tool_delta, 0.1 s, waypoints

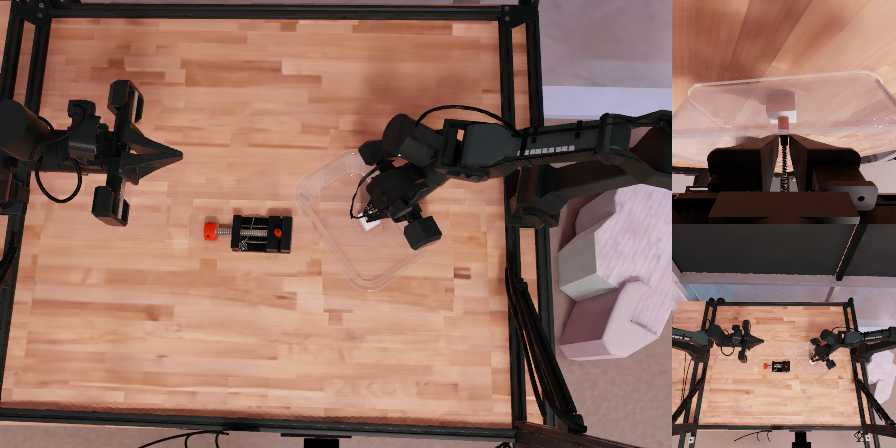R 56 1057 262, -61 72 -32, 45 0 -89, 10. Camera 1104, 0 97 23, 100 0 0

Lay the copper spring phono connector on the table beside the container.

R495500495501500501490
